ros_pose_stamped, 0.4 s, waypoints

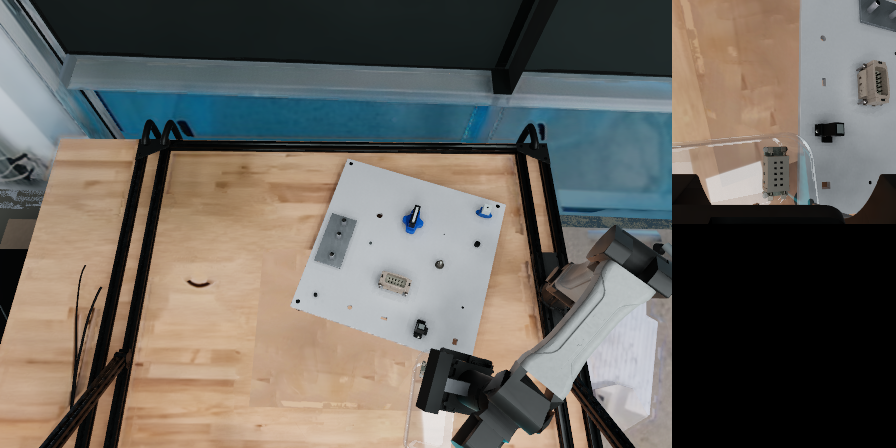R 245 184 106, 40 -38 -83, -26 -92 29, 46. Camera 462 311 1037, 1 -42 -91, -100 -2 0
pose: {position: {x: 0.2445, y: 0.1835, z: 0.1064}, orientation: {x: 0.953, y: -0.097, z: 0.230, w: 0.174}}
gripper: {position: 0.0459}

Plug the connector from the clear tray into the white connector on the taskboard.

pose: {position: {x: 0.2495, y: 0.1774, z: 0.0802}, orientation: {x: 0.953, y: -0.095, z: 0.229, w: 0.173}}
gripper: {position: 0.0465}
